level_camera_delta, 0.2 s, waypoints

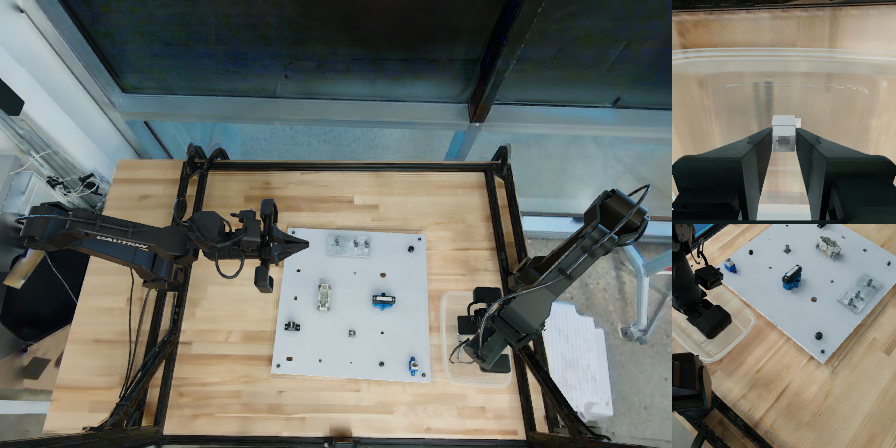R 344 988 153, 1 100 0, -5 0 -100, 19. Camera 1047, -1 91 41, 100 1 0

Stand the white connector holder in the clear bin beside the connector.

R500519500500500500481
